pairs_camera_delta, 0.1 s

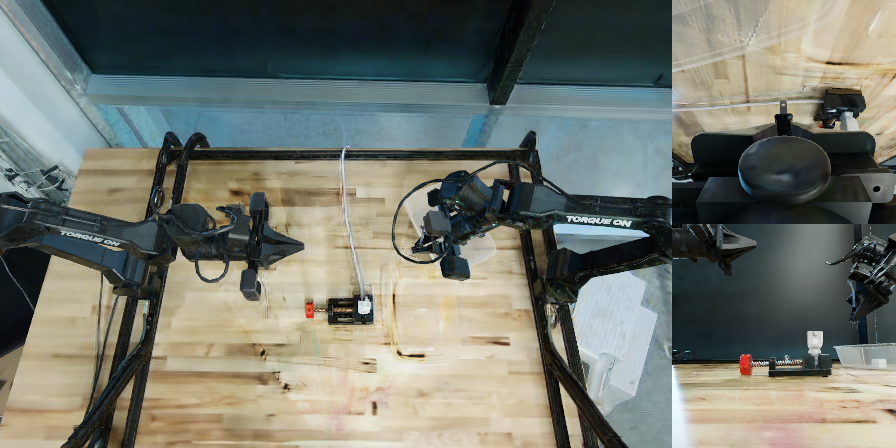R 179 49 941, -62 39 68, 7 89 -44, 12. Camera 999, -2 -43 -90

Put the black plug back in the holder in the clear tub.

position x=+21 y=-15 z=+8 rotation rx=+0.0 ry=+0.2 rz=-1.0 grip=-12
